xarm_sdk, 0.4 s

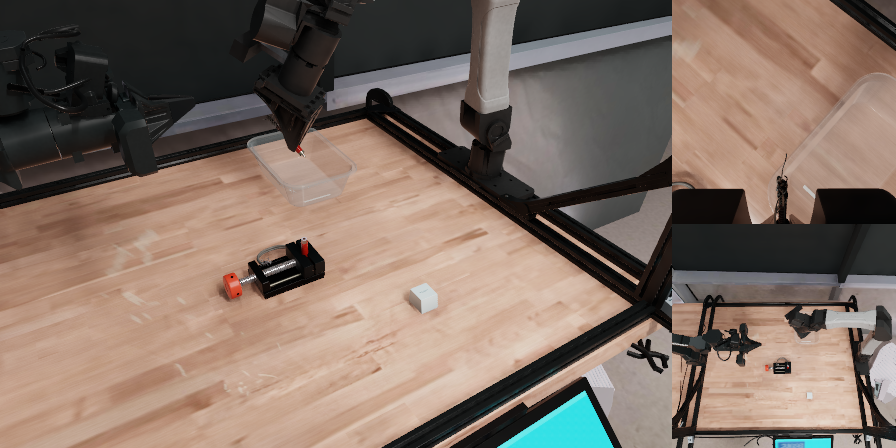R 352 -92 134, 32 -33 -89, -75 -66 -3, 9. Camera 694 614 541, -41 -69 -59, -86 50 1
arm.set_servo_cartesian([351.9, -92.4, 133.7, -178.3, -27.1, -49.3])
arm.set_gripper_position(105)

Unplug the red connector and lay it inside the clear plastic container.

arm.set_servo_cartesian([302.0, -140.3, 87.6, -179.6, 1.4, -74.7])
arm.set_gripper_position(0)
